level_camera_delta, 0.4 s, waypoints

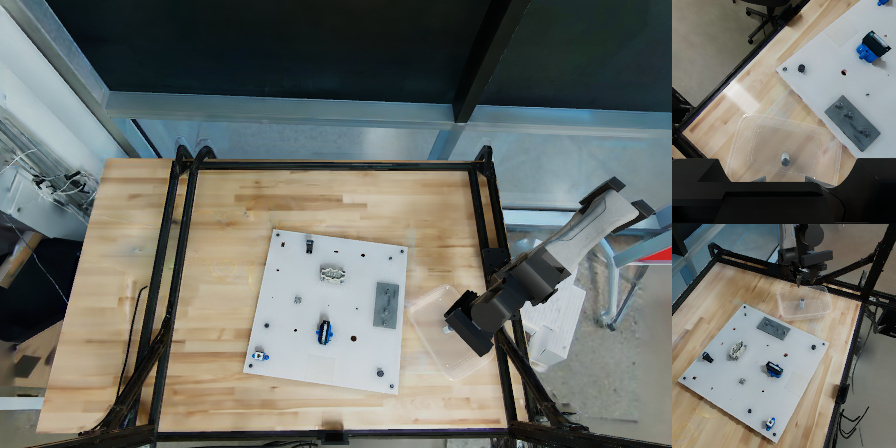R 319 905 140, -35 89 -30, -66 -1 75, 49. Camera 1052, 2 92 39, 100 -3 0

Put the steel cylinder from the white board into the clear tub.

R501497501500500500499
